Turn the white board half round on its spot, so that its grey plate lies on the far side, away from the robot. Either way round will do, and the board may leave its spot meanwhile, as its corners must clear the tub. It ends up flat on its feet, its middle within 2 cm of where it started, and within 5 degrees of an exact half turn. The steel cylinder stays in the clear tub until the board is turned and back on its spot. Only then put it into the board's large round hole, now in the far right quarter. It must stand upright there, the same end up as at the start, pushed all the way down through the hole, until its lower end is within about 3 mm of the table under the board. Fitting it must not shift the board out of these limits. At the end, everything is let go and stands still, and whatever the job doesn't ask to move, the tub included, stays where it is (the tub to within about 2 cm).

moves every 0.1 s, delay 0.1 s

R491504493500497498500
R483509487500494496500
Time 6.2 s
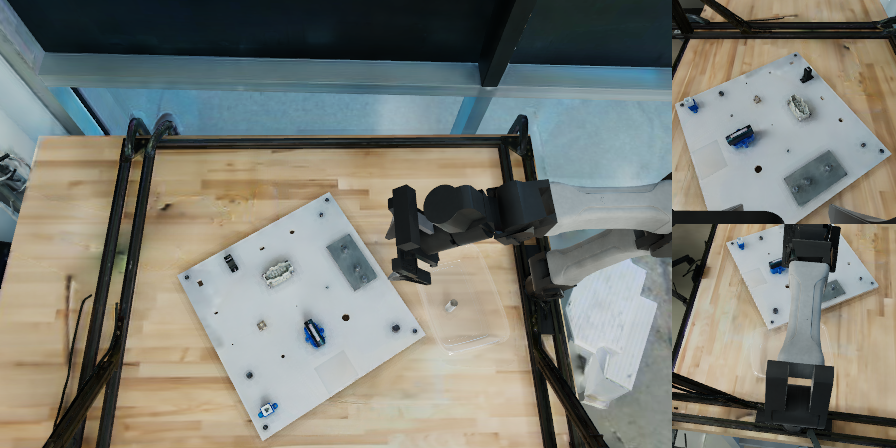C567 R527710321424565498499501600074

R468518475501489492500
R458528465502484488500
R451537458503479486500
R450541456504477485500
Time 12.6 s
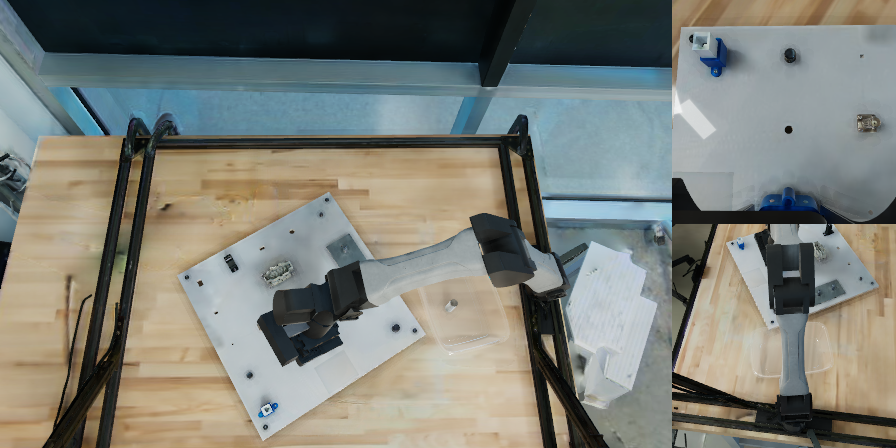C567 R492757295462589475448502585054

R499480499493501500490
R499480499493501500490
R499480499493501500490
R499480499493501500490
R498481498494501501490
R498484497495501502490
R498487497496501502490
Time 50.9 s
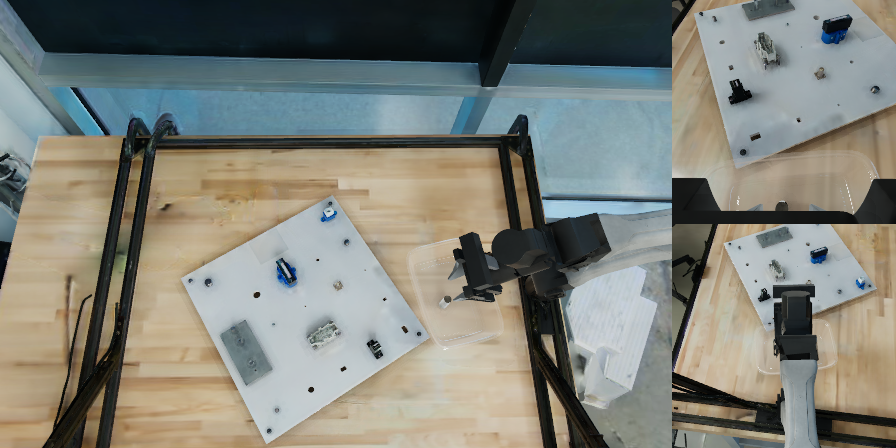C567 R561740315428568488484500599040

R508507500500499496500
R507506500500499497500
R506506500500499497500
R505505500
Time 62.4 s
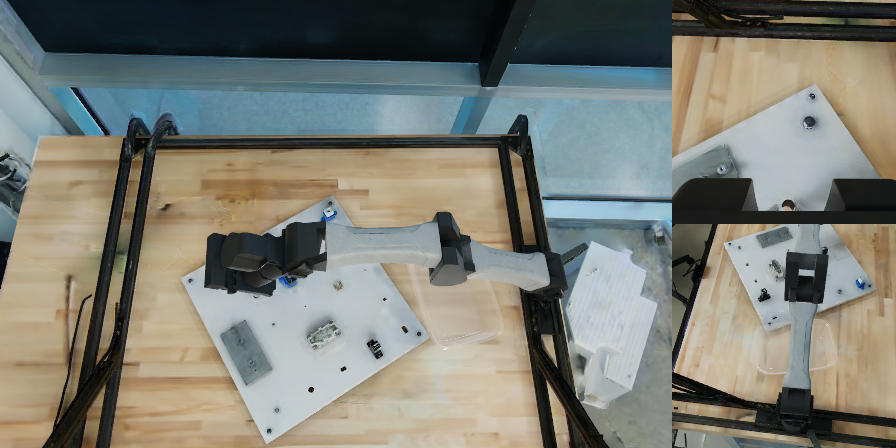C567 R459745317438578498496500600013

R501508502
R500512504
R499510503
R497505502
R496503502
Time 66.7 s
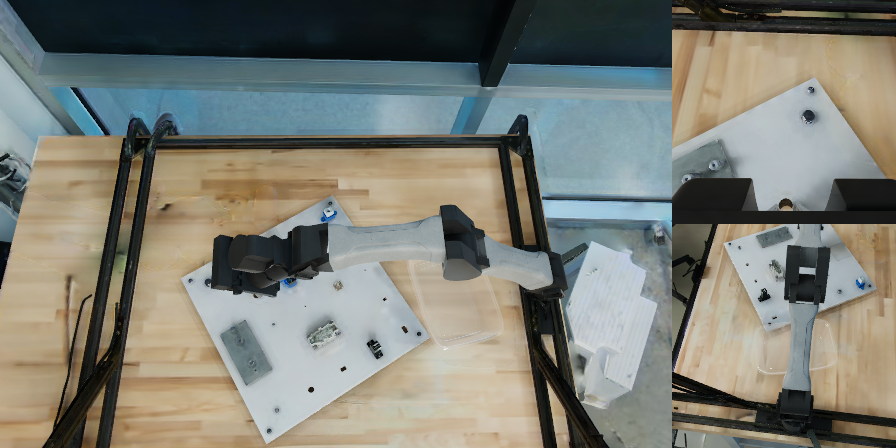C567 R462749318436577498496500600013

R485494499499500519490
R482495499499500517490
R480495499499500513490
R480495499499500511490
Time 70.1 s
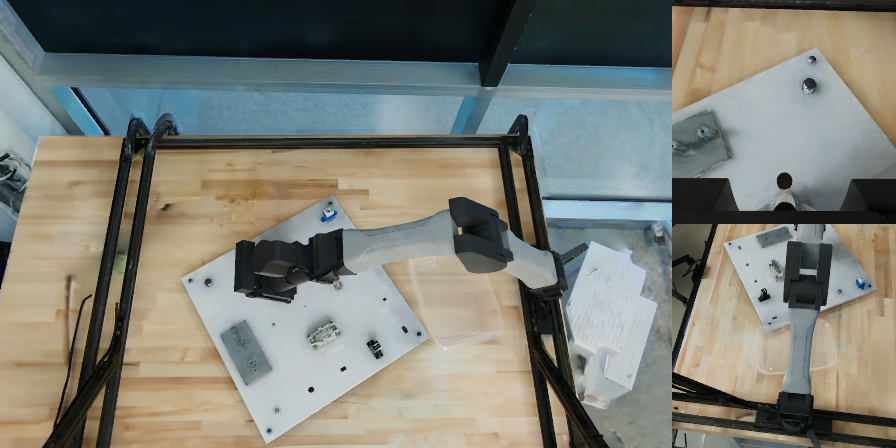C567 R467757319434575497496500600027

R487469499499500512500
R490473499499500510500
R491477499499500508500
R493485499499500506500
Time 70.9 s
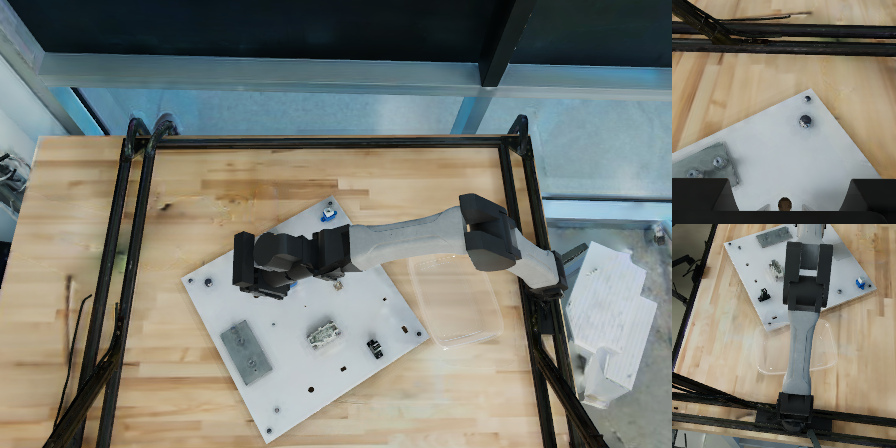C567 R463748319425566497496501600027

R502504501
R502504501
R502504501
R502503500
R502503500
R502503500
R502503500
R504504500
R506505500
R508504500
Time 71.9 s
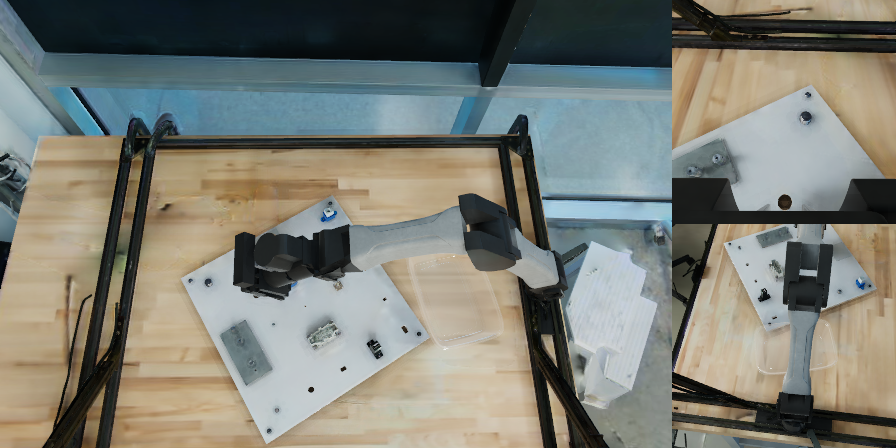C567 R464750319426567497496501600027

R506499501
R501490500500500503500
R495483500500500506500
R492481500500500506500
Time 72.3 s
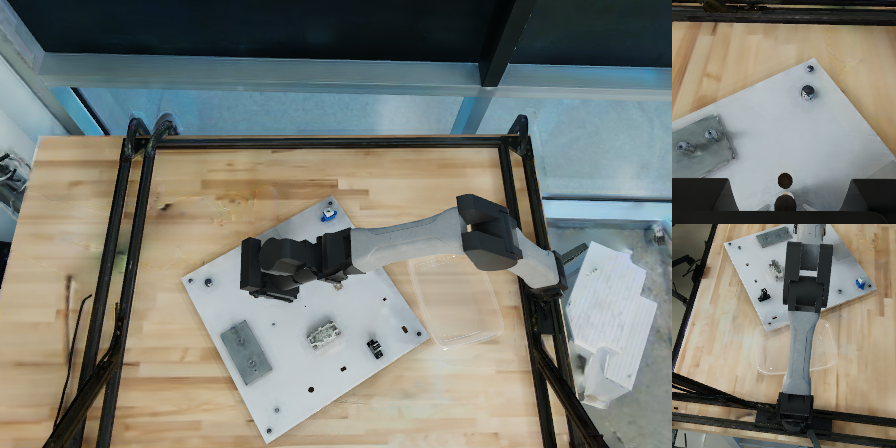C567 R468755319430571497496501600027

R492483500500500506500
R493485500500500505500
R493486500500500505500
R494487500500500505500
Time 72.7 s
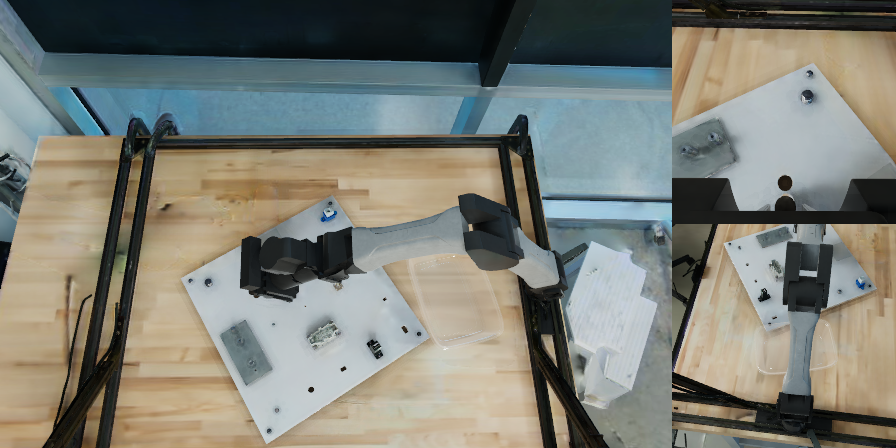C567 R467753319428570497496501600027

R494489500500500504500
R496493500
hold
hold
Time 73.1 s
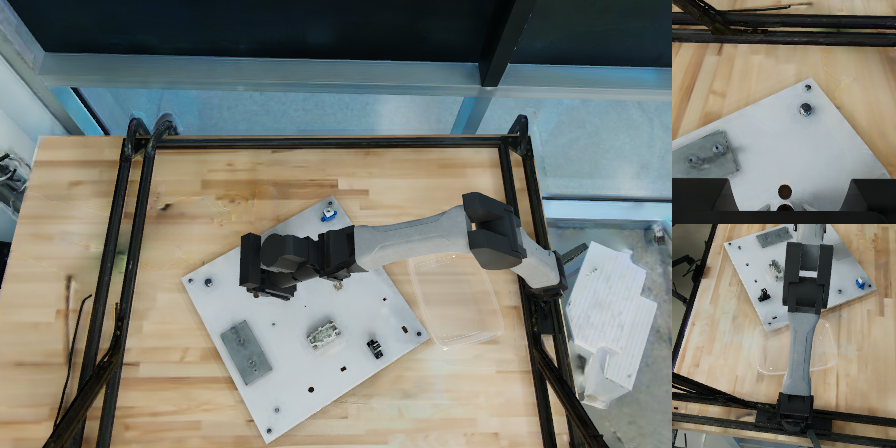C567 R466750319425567497496501600027

hold
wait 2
R500502500500500499474
R500502500500500499474
R500502500500500499486
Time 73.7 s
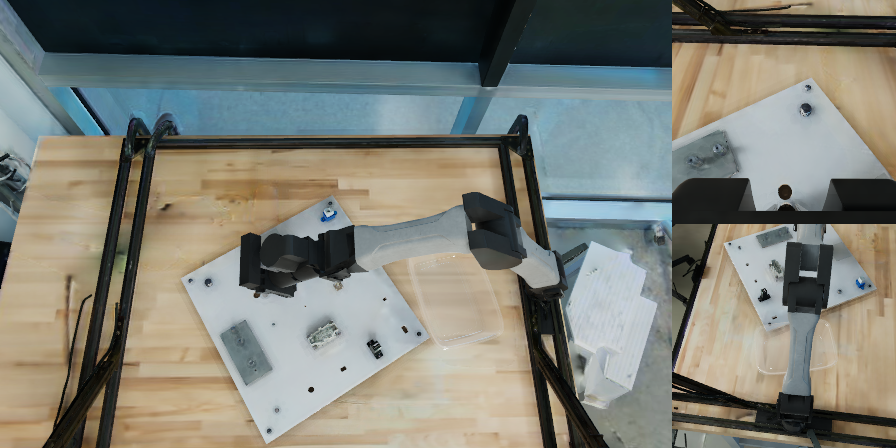C567 R466750319425567497496501600014

R500501500500500500488
R500501500500500500488
R500501500500500500488
R500498500
R500494500
R496494499501500496490
R492495499501500494490
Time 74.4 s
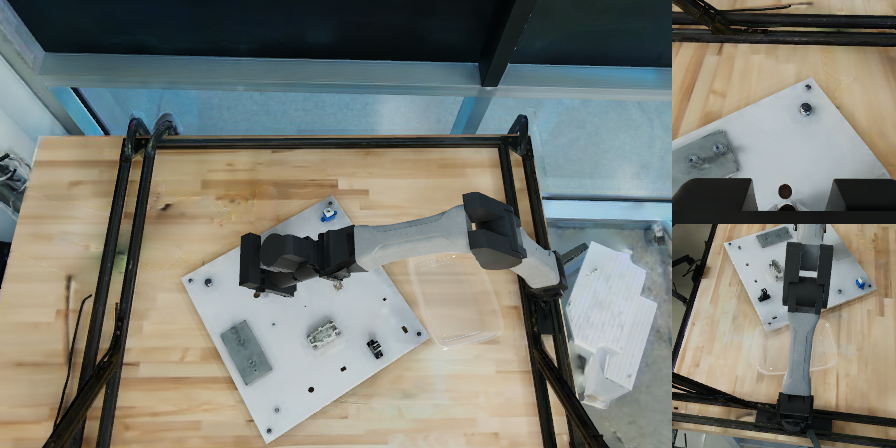C567 R466749319426567497496501600013

R491499498501500493490
R497514498501500490490
R504528499501500485490
R505533499501500484490
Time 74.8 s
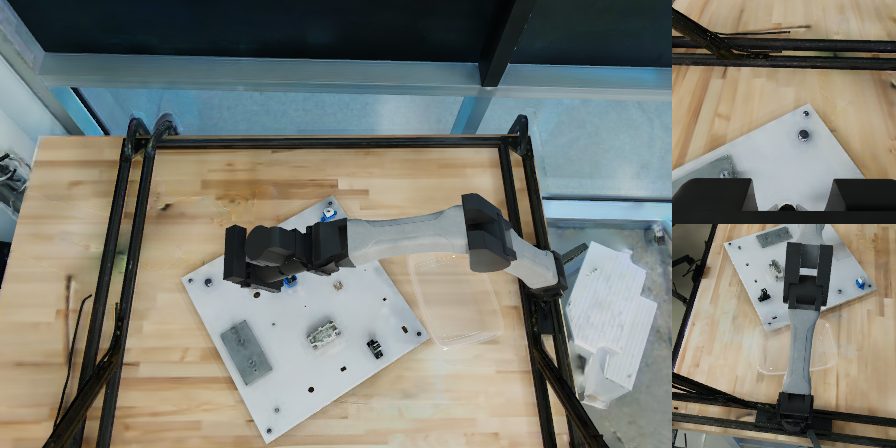C567 R460741319425566497496501600013

R506530498501500486490
R508525499501500489490
R508520499501500492490
R505517498501500494490
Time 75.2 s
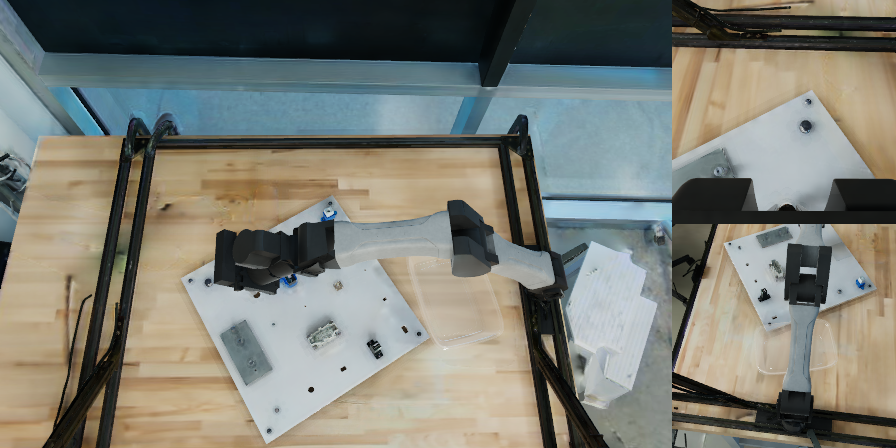C567 R460745319432573497496501600013

R503515498501500496490
R502515498501500497490
R502516499501500497490
R502516499501500497490
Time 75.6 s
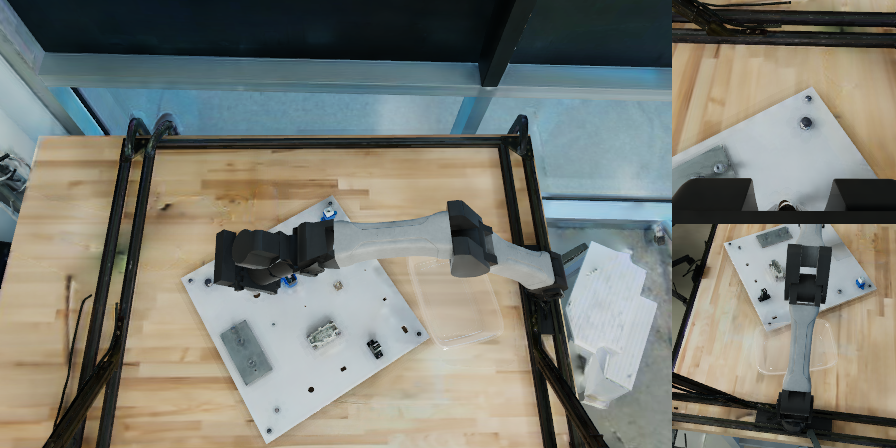C567 R460745319433574497496501600013

R502516500501500497490
R502514501500500497490
R502509500
R502504500
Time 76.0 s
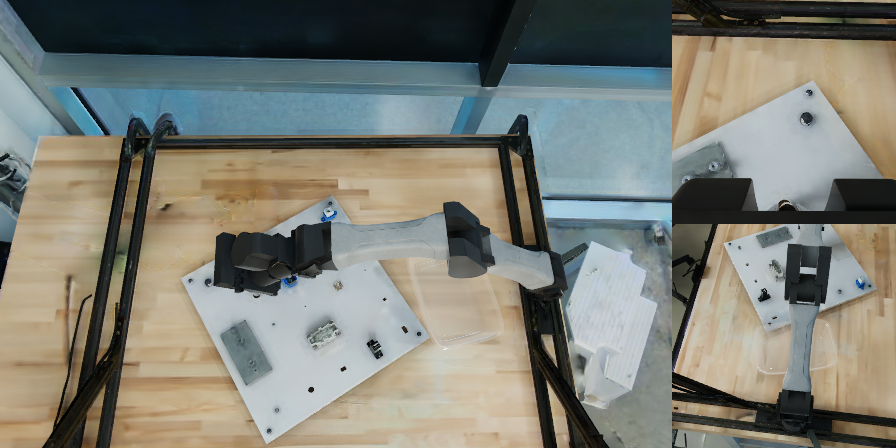C567 R461749319434575497497501600013

hold
hold
hold
hold
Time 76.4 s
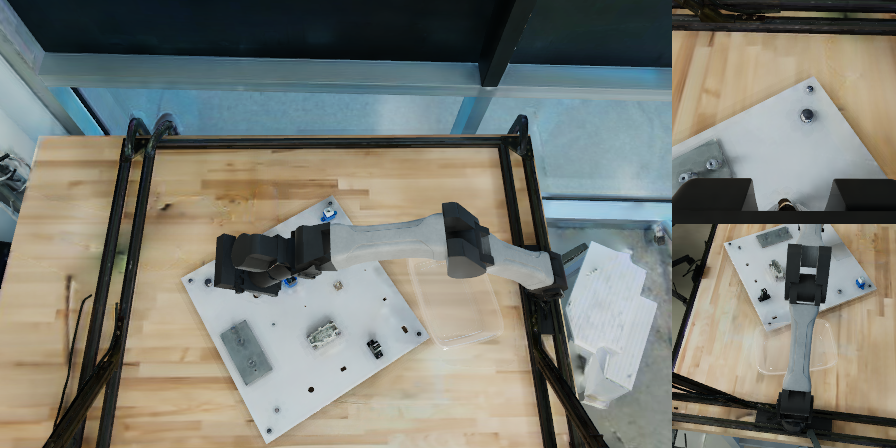C567 R461750319435576497497501600013

R500498500
hold
R500498499
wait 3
R499497499
R498496498
R498496498
R498496499
R498496498
R498496498
R497497498
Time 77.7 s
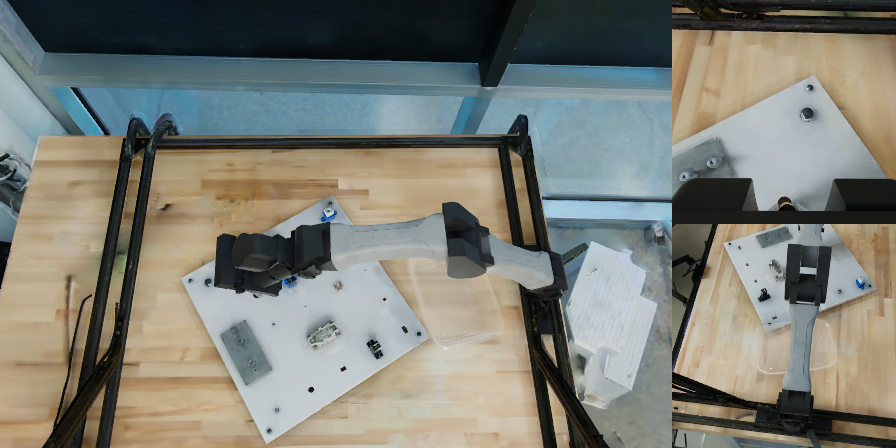C567 R461749319435576497497501600013

R497499498
R498501498
R500503498
R501502499
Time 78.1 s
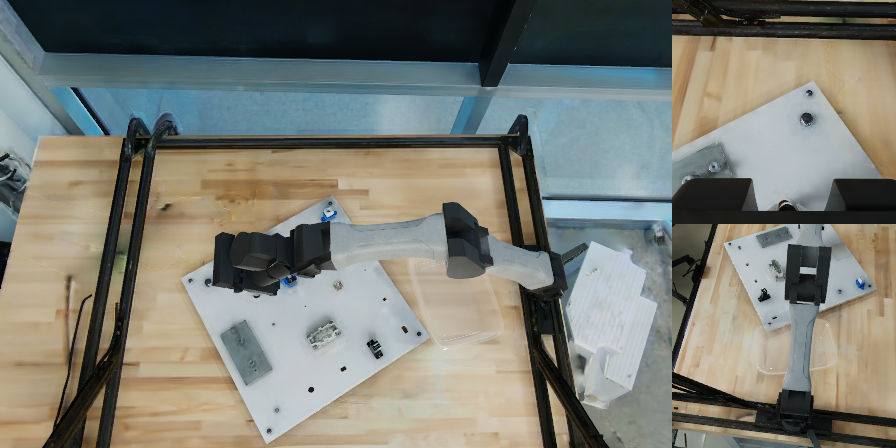C567 R460748319435576497497501600013

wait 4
R500501500
R500501499
R500503499
R500504499
R500505499
R500506499
R500507499
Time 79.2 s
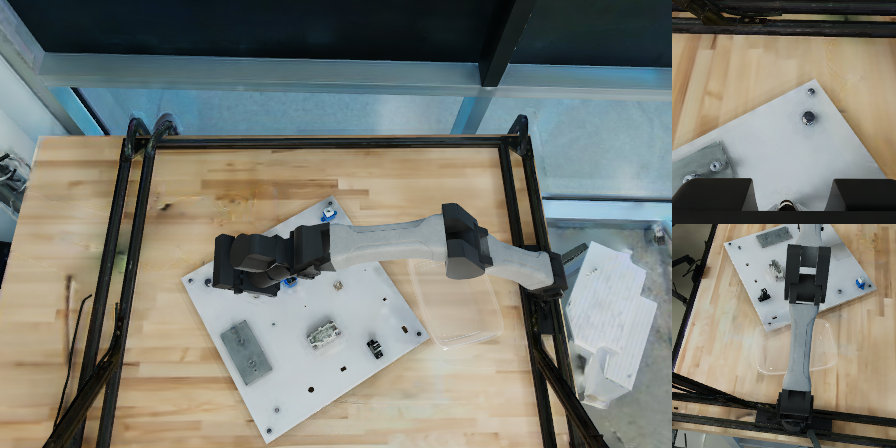C567 R461749318435576497497501600013

R499507500
R498507500
R498508500
R500508500
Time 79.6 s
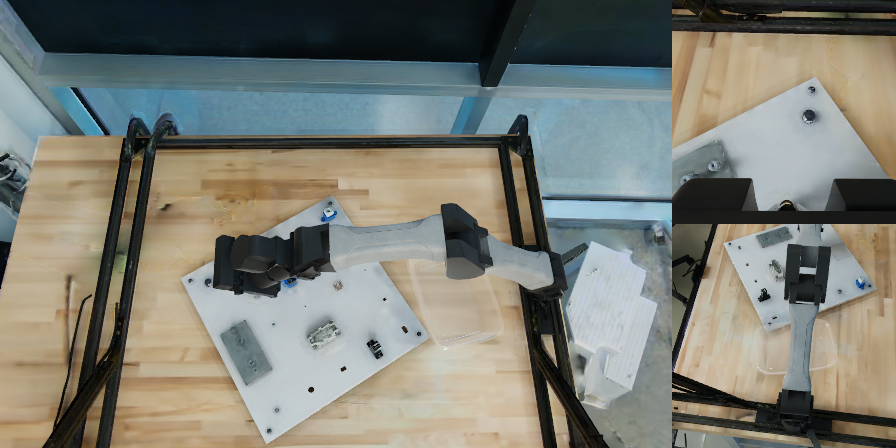C567 R460750318435576497497501600013

R501507500
R501505500
R501503500
R501503500
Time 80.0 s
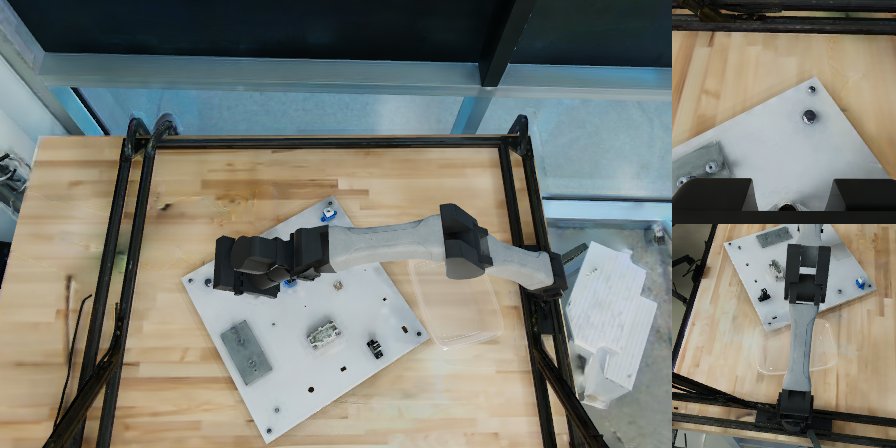C567 R460751318435576497497501600013

R501503500
R501503500
R501502500
hold
hold
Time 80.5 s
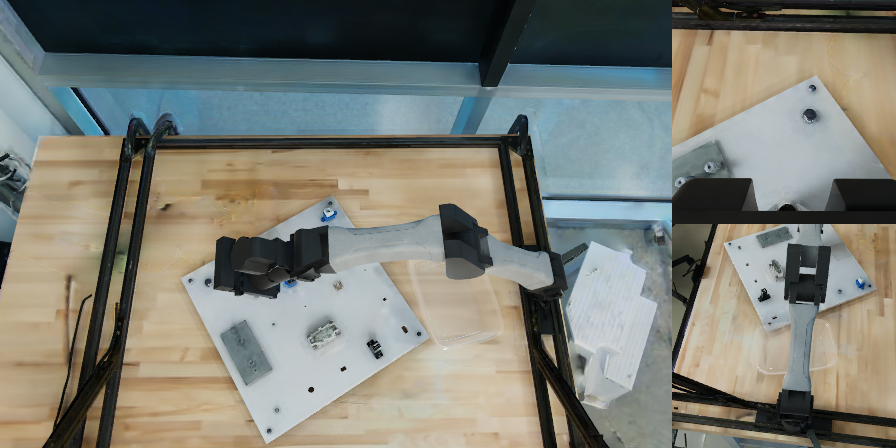C567 R460752318435576497497501600013

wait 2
R501501500
R501503500
R501505500
R501505500
R501504500
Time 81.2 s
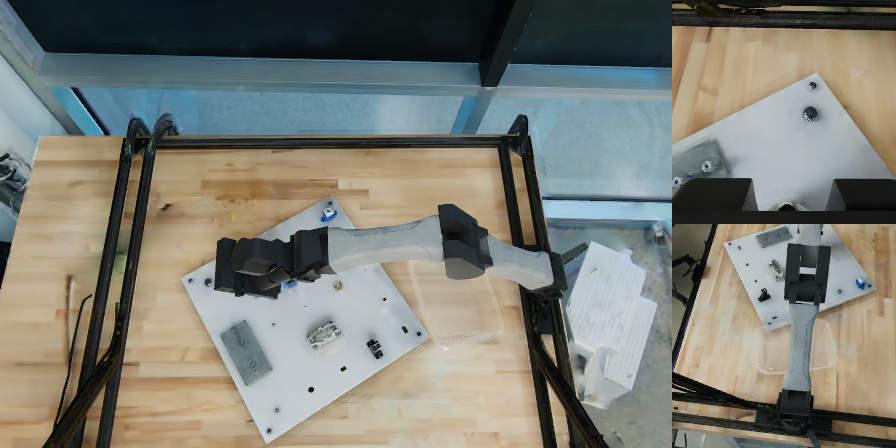C567 R460754318435576497497501600013

R501503500
R501502500500500502490
R500501500500500504490
R500498500500500506490
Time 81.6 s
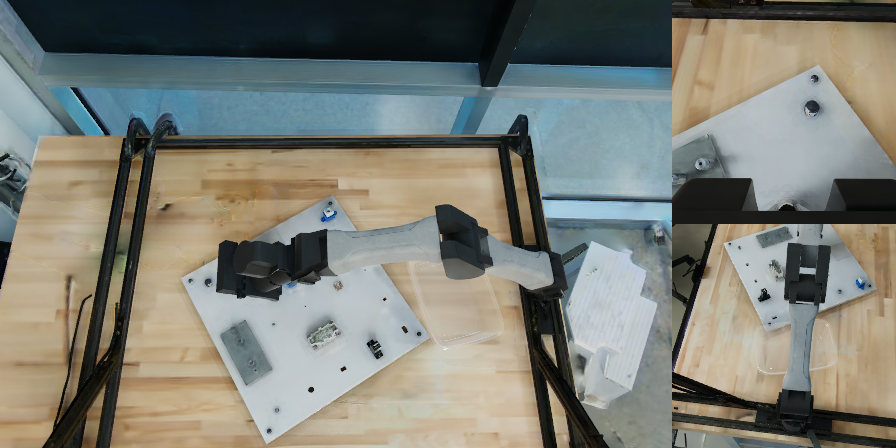C567 R461757318435576497497501600013

R500497500500500507490
R500498500500500506490
R500500500500500506490
R500502500500500505490
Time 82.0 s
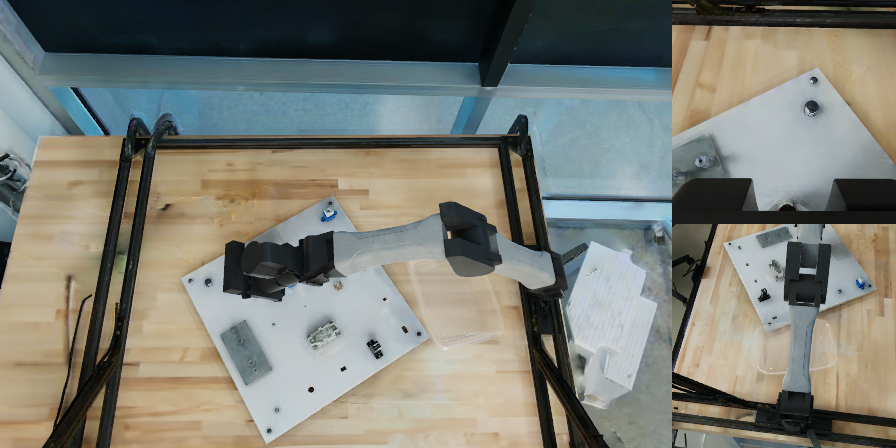C567 R461757318431572497497501600013

R500503500500500505490
R500503500500500503490
R501503500
R501503500
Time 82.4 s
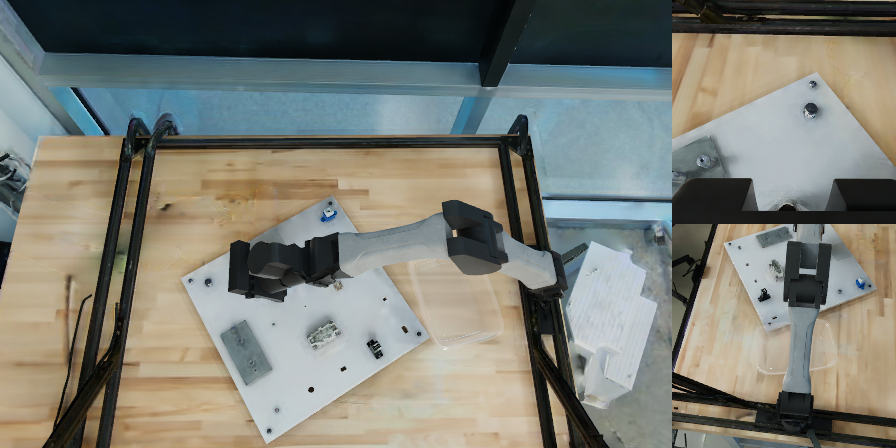C567 R461757318427569497497501600013

R501504500
R501504500
R501503500
R501503500
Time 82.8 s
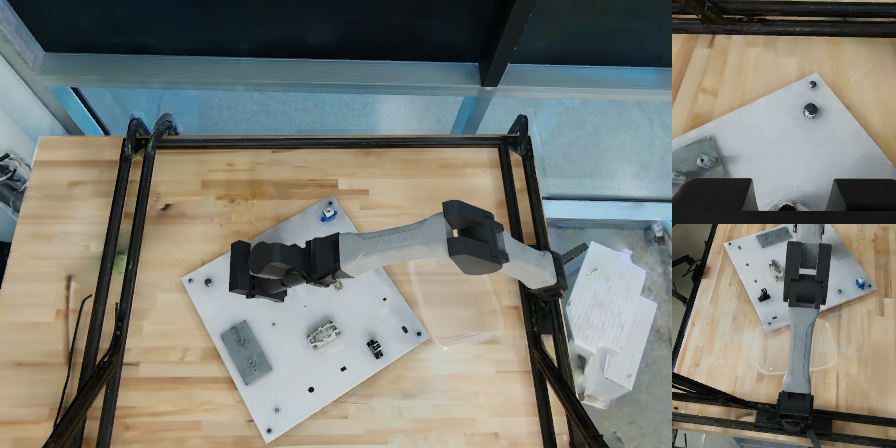C567 R461757318427568497497501600013

R501503500
R501503500
R500503500
R501503500
R500503500
R501503500
R501500500500500499521
R501498500500500499521
R501495500500500499531
R500490500500500500512
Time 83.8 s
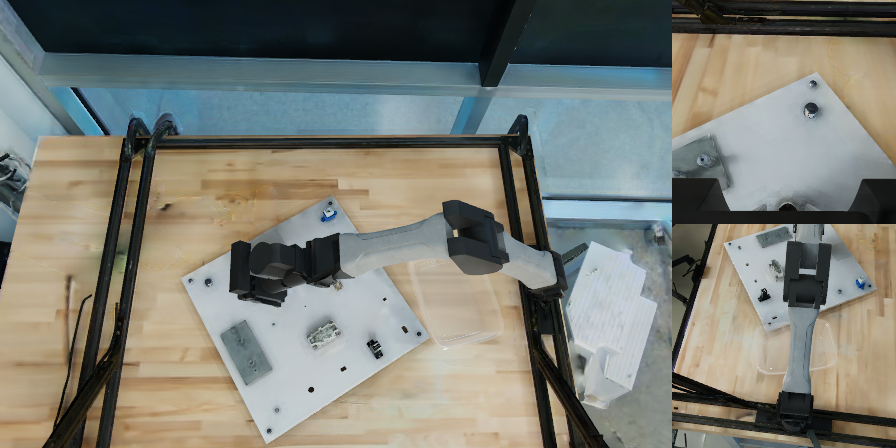C567 R461757318427568497497501600035

R503481501500500500507
R504471501
R509455502
R513437502
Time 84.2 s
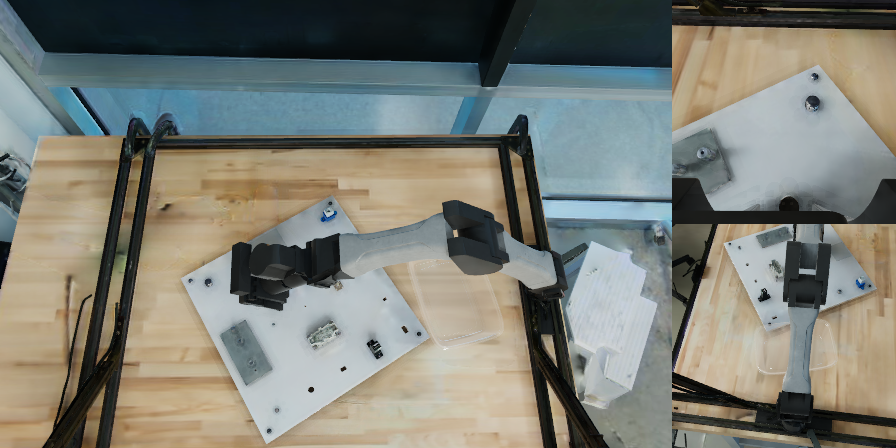C567 R463758318429570497497501600045

R509436502500500504500
R502441501500500506500
R497453501499500507500
R497466501500500505500
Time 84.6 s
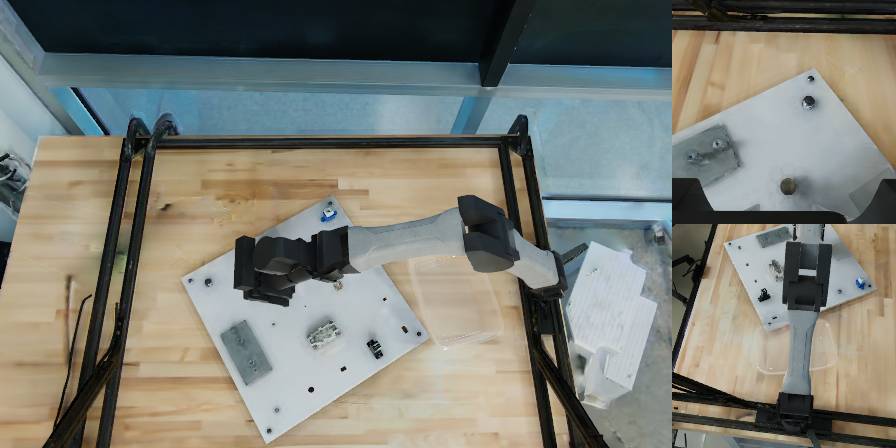C567 R466750318430571497497501600045

R498470501500500504500
R497470501500500505500
R496470501500500505500
R495472501500500506500
